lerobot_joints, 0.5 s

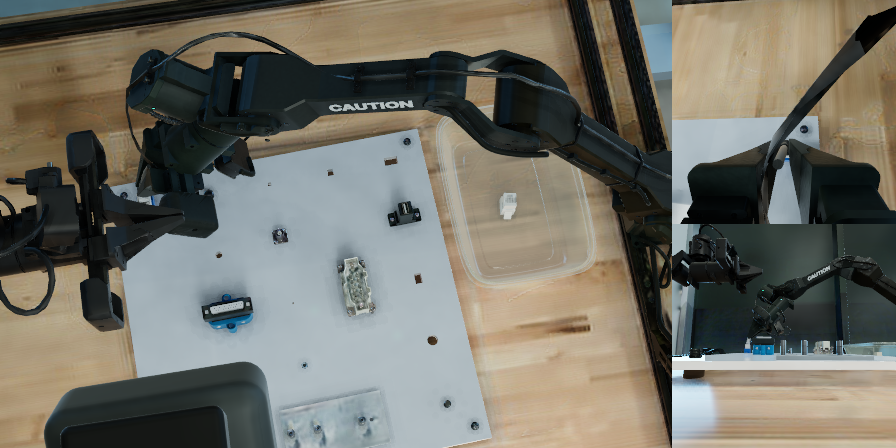R joints -15 134 111 -29 -18 170, 593 -103 93, 65 14 -75, 7 -99 -13, 8. Camera 432 325 1271, -4 -29 -96, -99 14 0
{"j1.pos": -15.0, "j2.pos": 133.9, "j3.pos": 111.5, "j4.pos": -28.8, "j5.pos": -17.8, "j6.pos": 170.0, "grip.pos": 10}

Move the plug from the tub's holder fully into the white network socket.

{"j1.pos": -13.4, "j2.pos": 136.3, "j3.pos": 116.8, "j4.pos": -34.5, "j5.pos": -13.1, "j6.pos": 168.1, "grip.pos": 0}
